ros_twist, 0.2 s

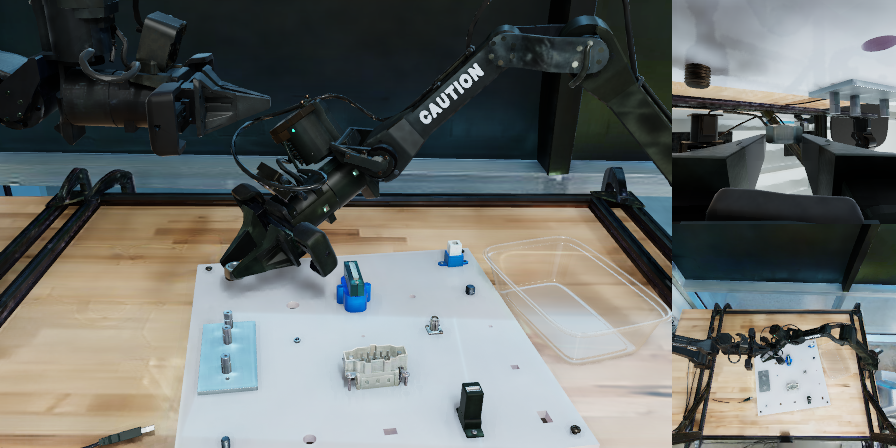R 583 -28 80, 74 53 -42, -58 81 1, 27. Camera 464 643 464, 0 -90 -44, -100 0 0

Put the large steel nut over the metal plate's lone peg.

twist: {linear: {x: -0.013, y: 0.109, z: 0.002}, angular: {x: 0.05, y: -0.01, z: -0.67}}
gripper: {position: 0.011}
